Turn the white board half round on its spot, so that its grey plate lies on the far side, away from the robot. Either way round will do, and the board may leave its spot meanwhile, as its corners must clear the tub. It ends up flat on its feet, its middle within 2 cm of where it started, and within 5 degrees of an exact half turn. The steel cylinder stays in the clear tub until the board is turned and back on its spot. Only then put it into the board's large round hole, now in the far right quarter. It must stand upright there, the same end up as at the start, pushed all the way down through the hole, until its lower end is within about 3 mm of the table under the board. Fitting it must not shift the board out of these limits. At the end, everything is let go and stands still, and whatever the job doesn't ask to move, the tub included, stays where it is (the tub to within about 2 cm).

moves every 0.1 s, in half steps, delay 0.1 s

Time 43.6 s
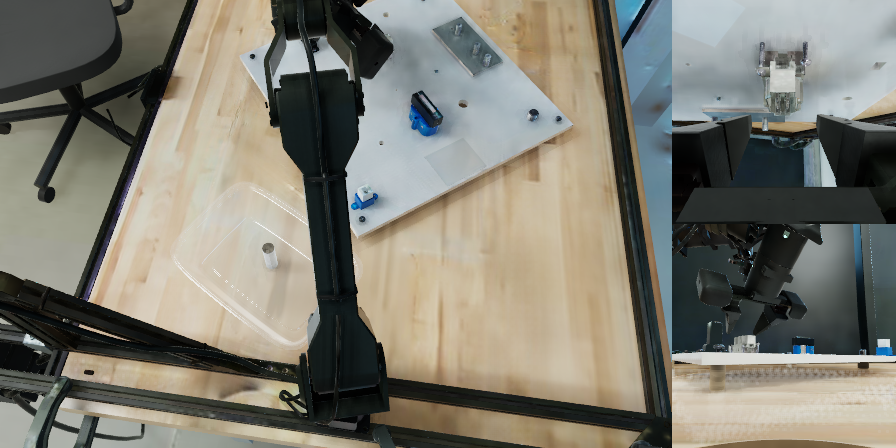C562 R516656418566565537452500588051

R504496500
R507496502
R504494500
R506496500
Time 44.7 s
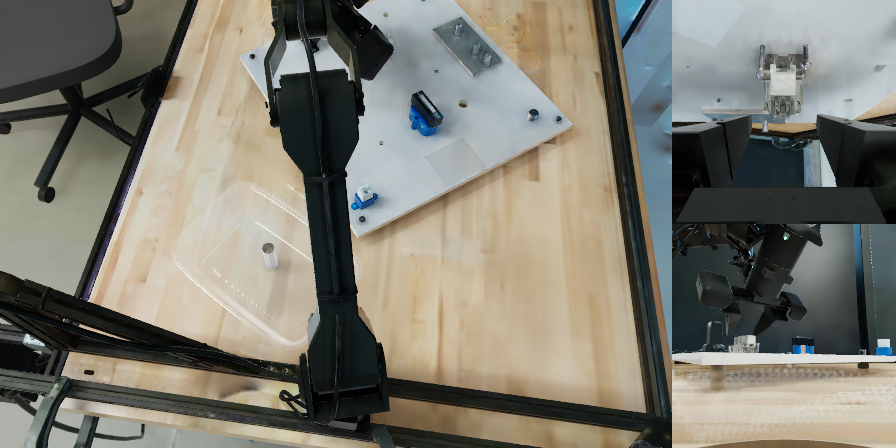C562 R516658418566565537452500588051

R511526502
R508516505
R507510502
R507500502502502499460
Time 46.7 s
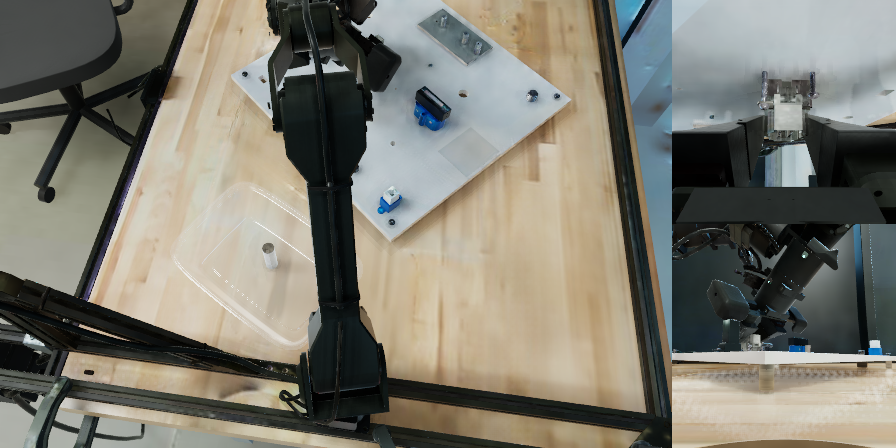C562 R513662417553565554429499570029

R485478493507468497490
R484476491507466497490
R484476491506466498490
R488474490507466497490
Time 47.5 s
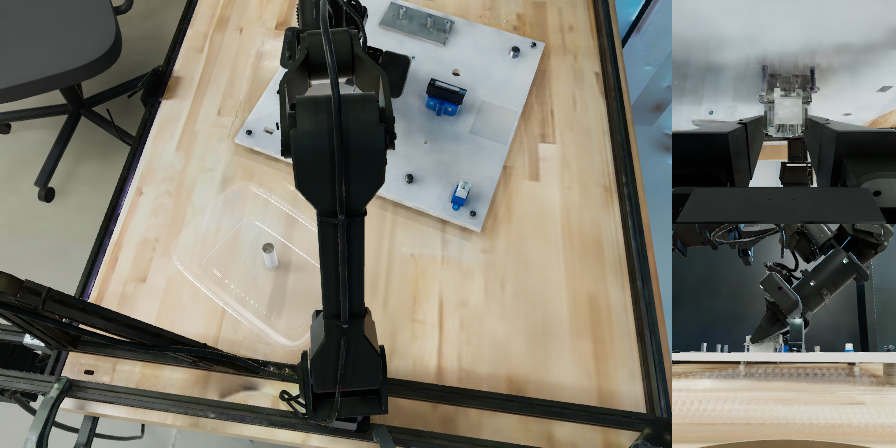C562 R507661409522564573404500530029

R492478486505464496490
R494478485505466496490
R494480483505466496490
R495480482507466495490
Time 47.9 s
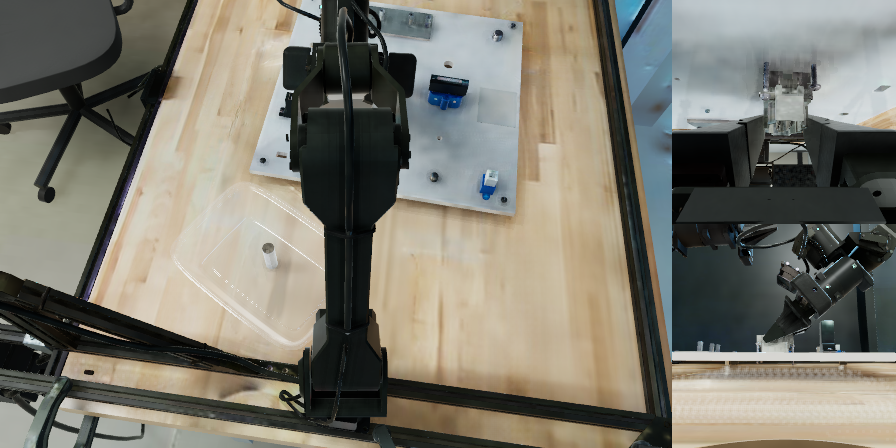C562 R505661405503565576400500505029

R497480482507464495490
R499482481505464496490
R499482481505466496490
R501484485505472496490
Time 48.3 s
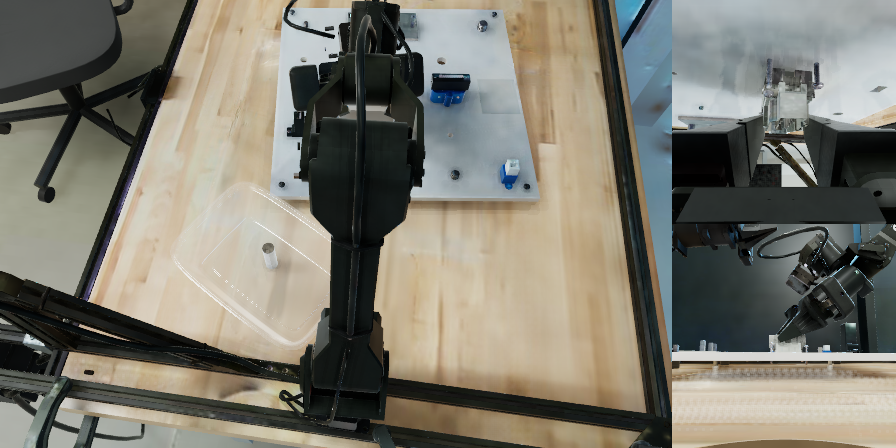C562 R504661400485565574402500480029

R503482492506480498490
R503490497504490499490
R502494499502496499490
R503496501
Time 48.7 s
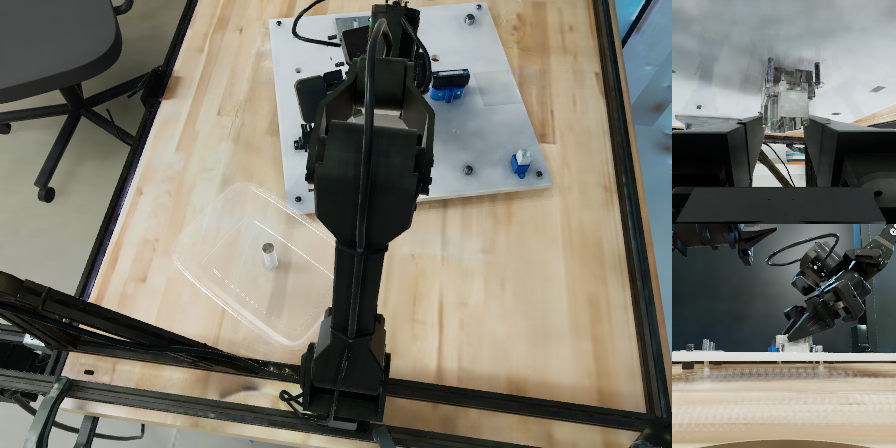C562 R504661398478565573404500471029

R504500500500502500490
R502502499
R502502499498500501490
R503506497
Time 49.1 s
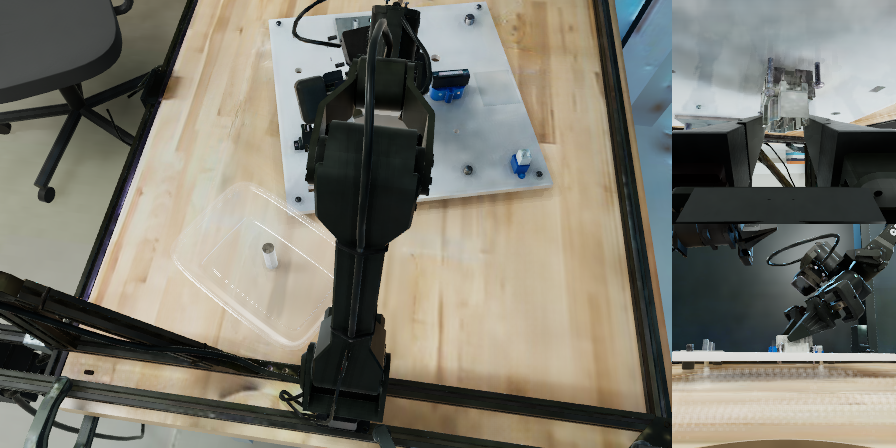C562 R504661398478565573404500471029

hold
hold
hold
R504502499
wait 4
R502492506502500499490
R501482508506500500490
R500476511508500499490
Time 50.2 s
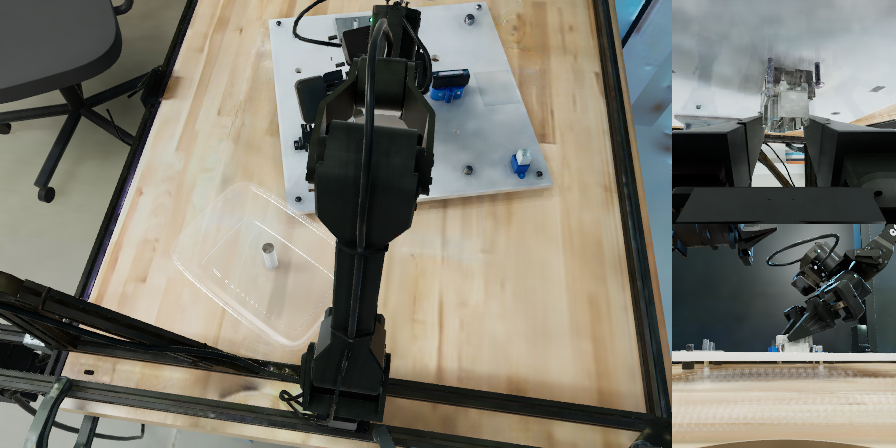C562 R504661398477565573404499471029

R500474511510500498490
R501478508508494499490
R500482504506486498490
R498482505505482496490
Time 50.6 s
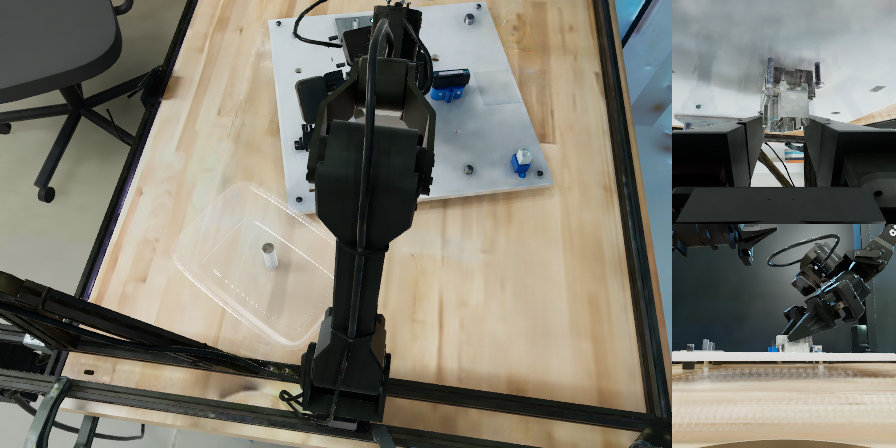C562 R504661397475564572405500468029

R495482504506482498490
R495482504506484498490
R497484503506484498490
R495488504504490499490
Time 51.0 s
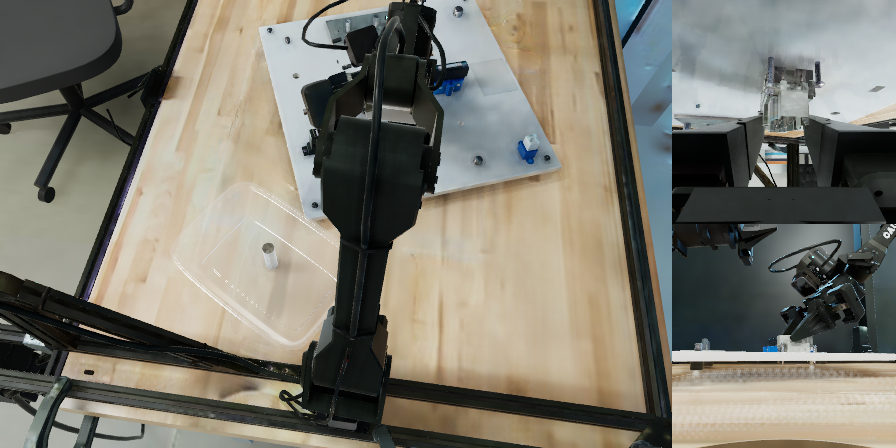C562 R504661397468565569409500458030

R497492503
R500494504502498499490
R501498502
R499498503500500500490
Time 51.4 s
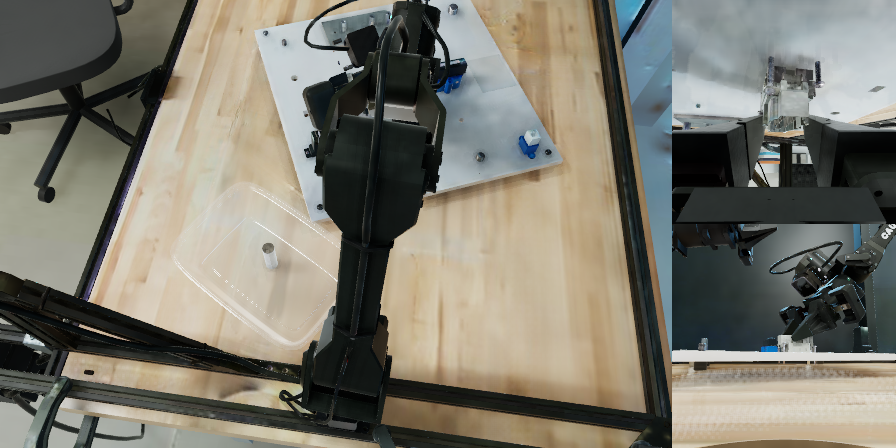C562 R504661397466565568410500456030

R498502501
R498504501500500500490
hold
hold
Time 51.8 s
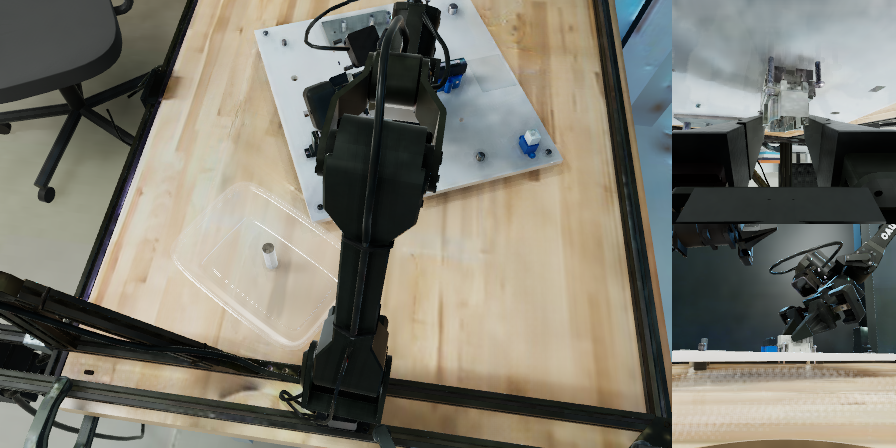C562 R504661397466564569410500456030

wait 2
R496500500
hold
R498500501500498500524
R496500500500498500524
R497500499500500500520
R499496503
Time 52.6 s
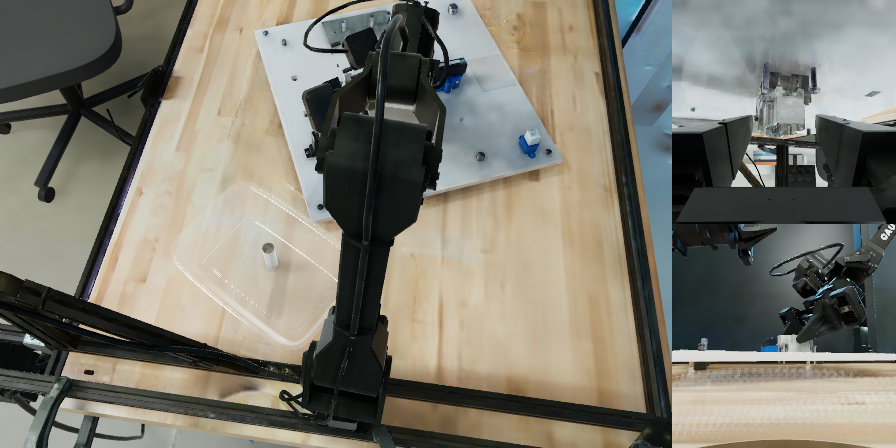C562 R503662396465565567411499454052

R501494504
R501494504
R501492504
R505474490
R511452479
R501454459497500499500
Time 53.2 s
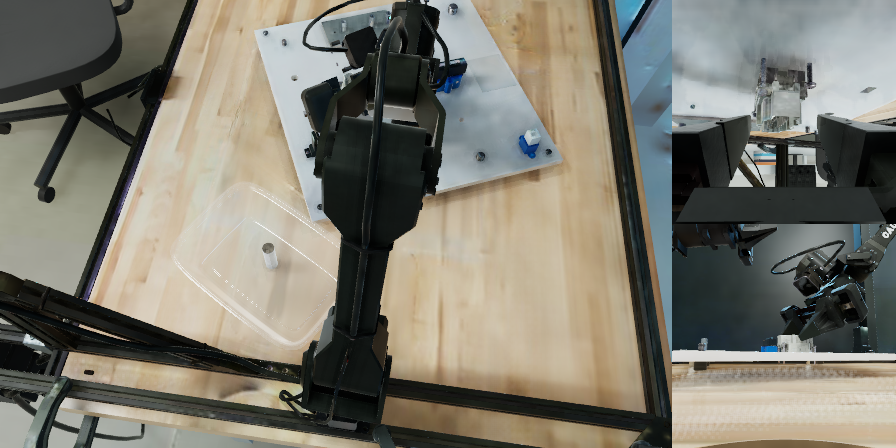C562 R504658394465565568411499455052

R484468442495500498500
R478480442
R479486444496502495492
R475490439494502496492
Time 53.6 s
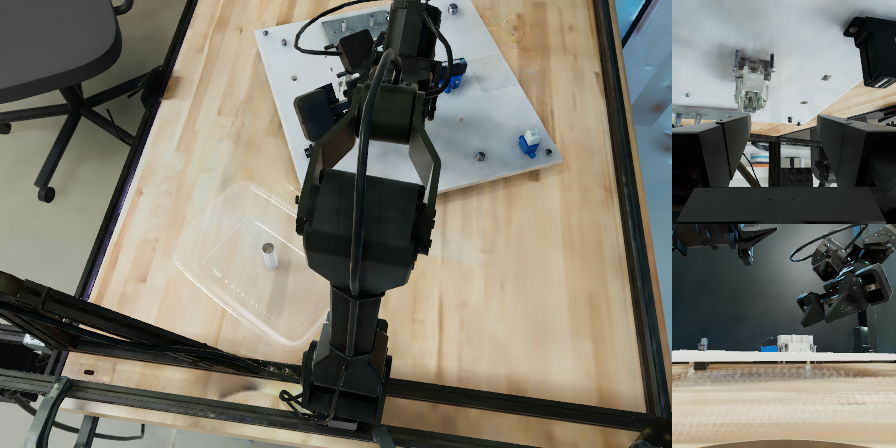C562 R500653383466567565411499454049

R474496437494500496495
R473494440495500498495
R474494437495502498500
R473494440495502498500
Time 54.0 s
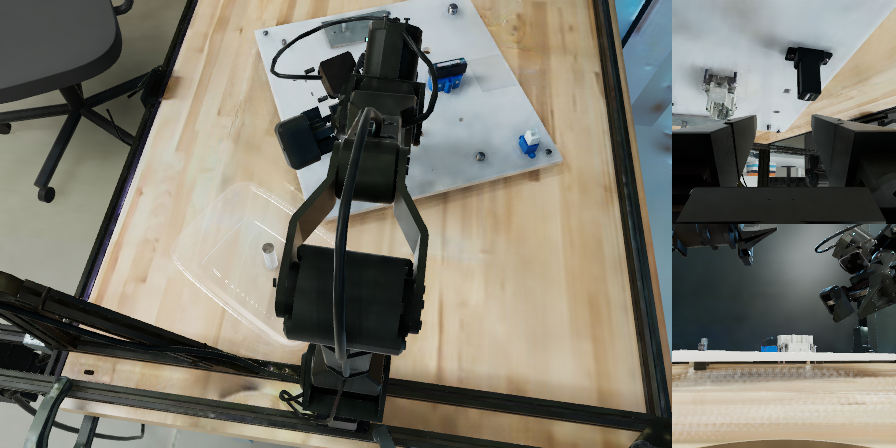C562 R495652370468572562411499454040

R472494438495500498500
R473494435494500496500
R474496437
R473496440495502498500
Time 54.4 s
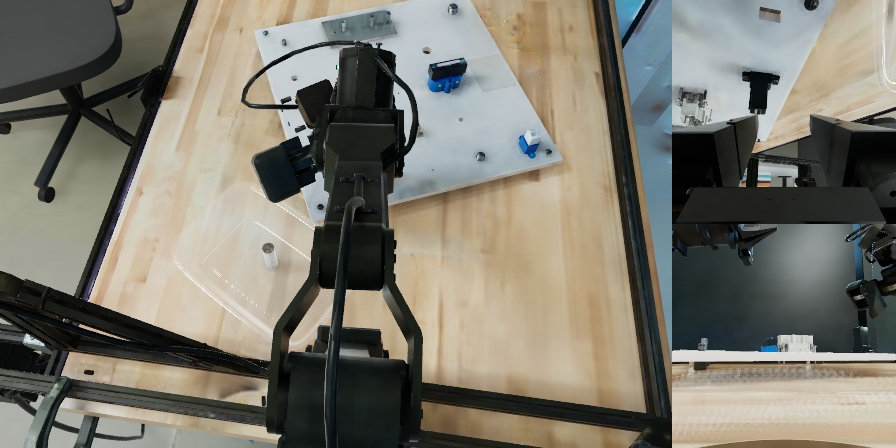C562 R489651356469575558411499454040

R472496438495502498500
R472496438495500498500
R475496439495502498500
R472494438497500497500
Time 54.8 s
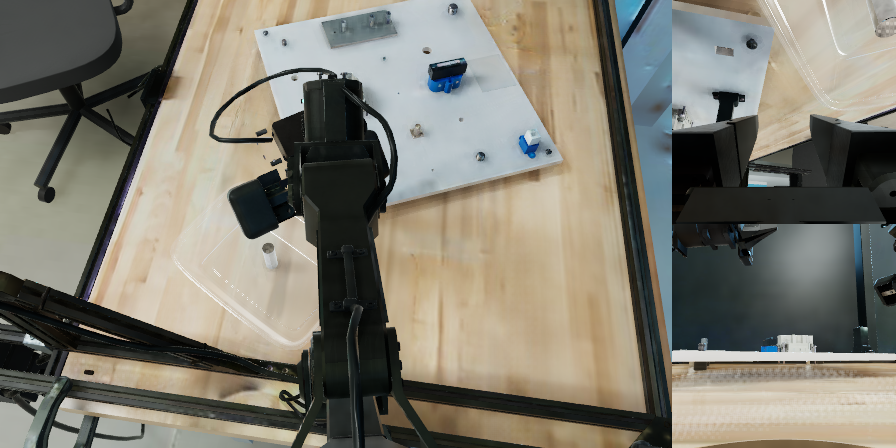C562 R483651344470578555411499454040

R473498440495500498500
R485496465
R490502474
R487504473499502498500
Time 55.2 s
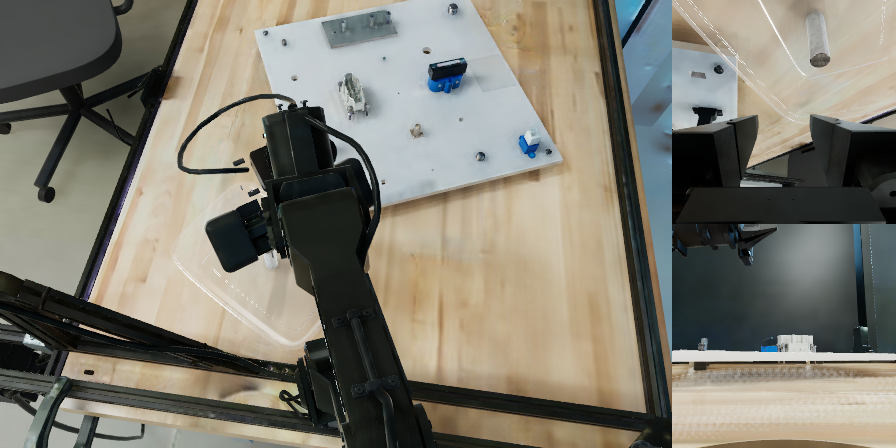C562 R480650335471580553412499453040

R487508471
R491506478
R492504484498500501500
R493502488
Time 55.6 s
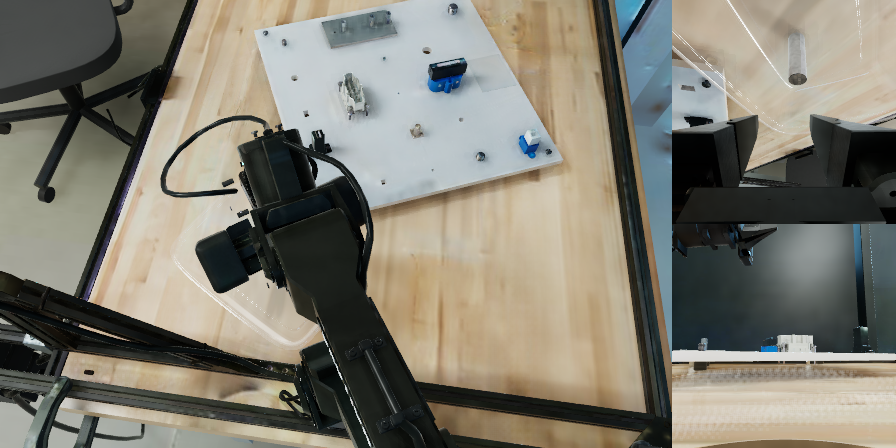C562 R477652330473581551412500453040

R495498491
R495500491
R496502491
R496502491
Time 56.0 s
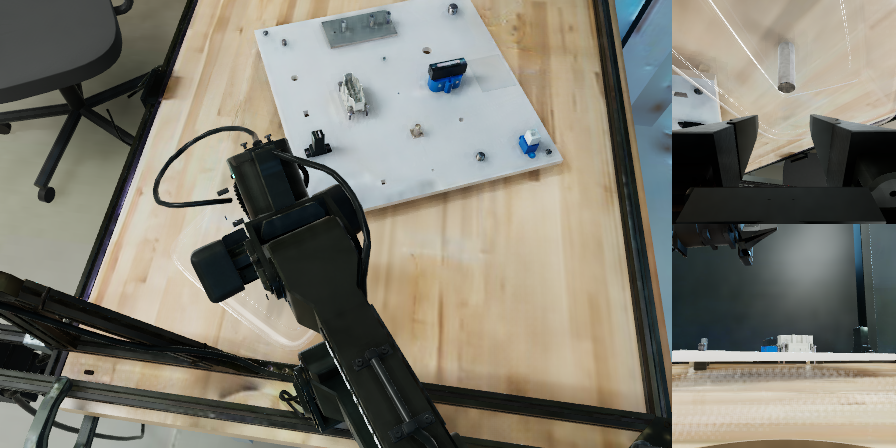C562 R476653327472582551412500453040

R495498493500502500500
R499498496
R499494503
R501496504
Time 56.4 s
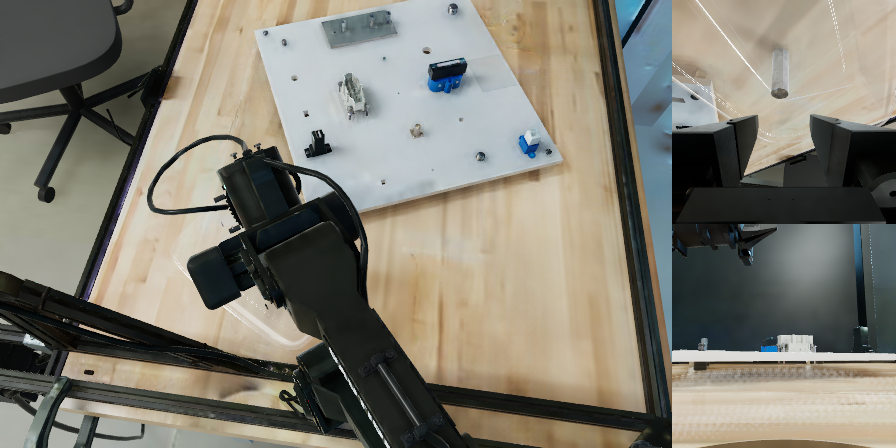C562 R476654326473582551411499454040

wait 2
R500516506
R499534509
R502546510
R500544511502502499500
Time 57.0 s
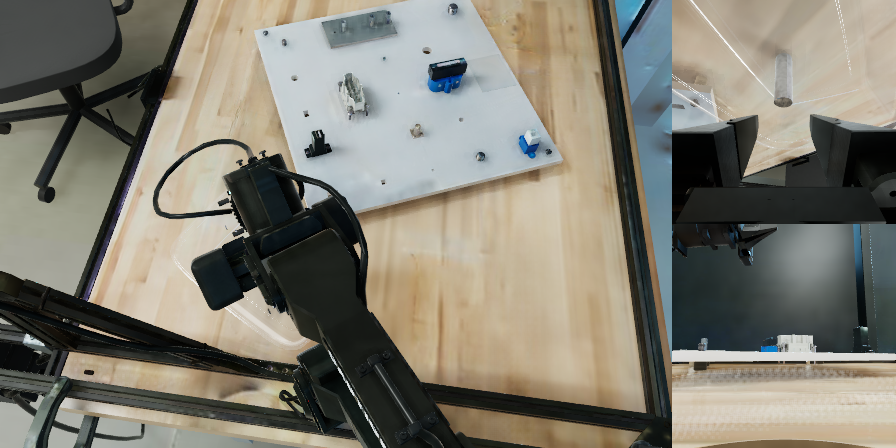C562 R476658327473581553411500455040

R498532507
R497514503
R501504502500502500460
R501500502501502502460
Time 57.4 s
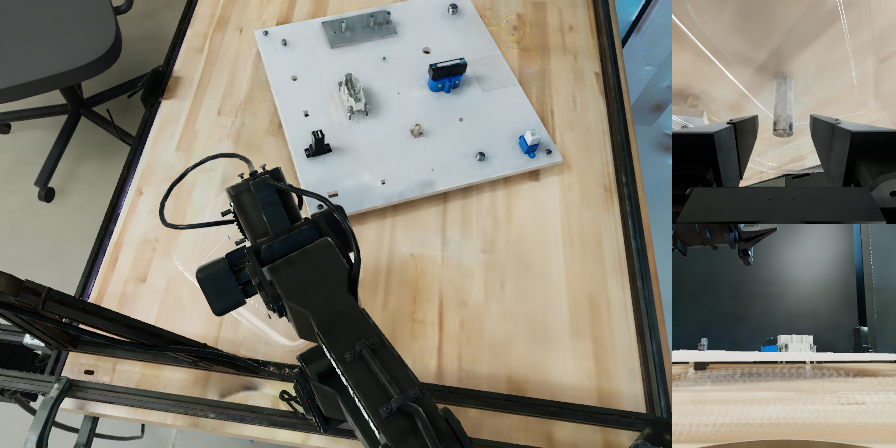C562 R476664328474582551411500454026

R501498502501500502474
R499496503503500501486
R499496503501500502486
R500500500500500500486
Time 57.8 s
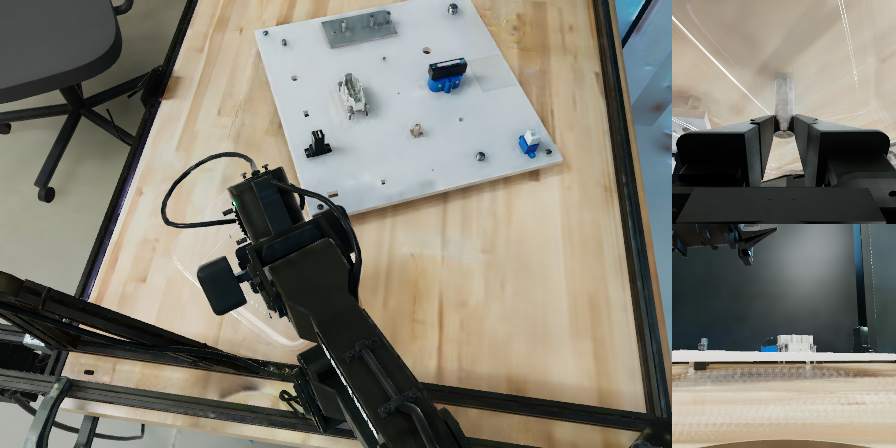C562 R476664328474582551411500455015

R501480502
R500462500
R501438502
R503428501
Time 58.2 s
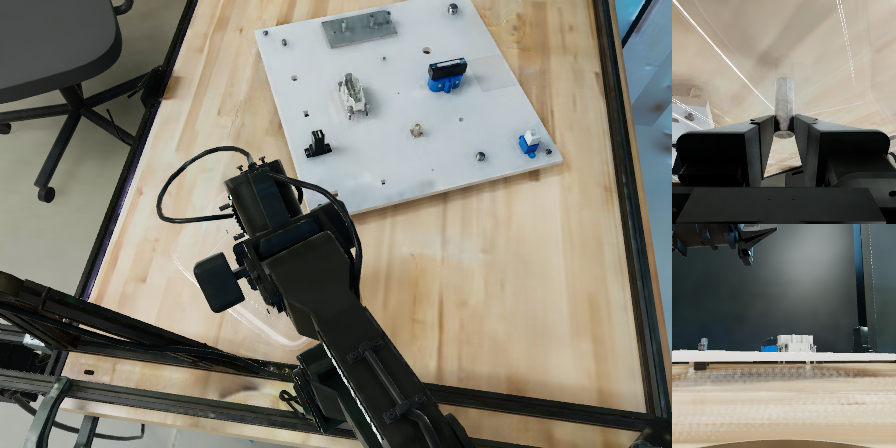C562 R476658328474582551411500455015

R502422499
R502424499
R501452502
R500484500
